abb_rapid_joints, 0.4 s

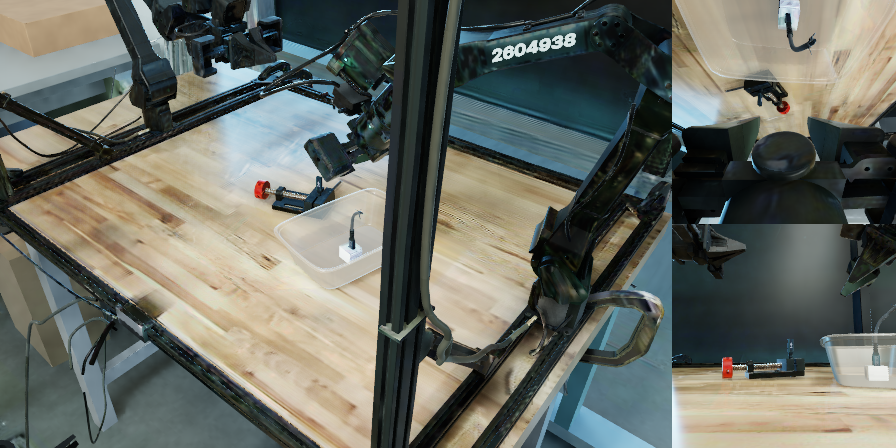R joints 16 75 55 -34 13 19, 337 59 159, 62 -5 -78, 10 99 2, 53. Camera -154 655 601, 53 -62 -58, -76 -65 0
MoveAbsJ [16.5,74.8,55.0,-33.7,13.0,18.6], vmax, fine, tool0;
g_MoveTo 53.0;

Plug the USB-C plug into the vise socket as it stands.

MoveAbsJ [16.0,86.3,60.8,-42.0,9.5,21.2], vmax, fine, tool0;
g_MoveTo 42.4;
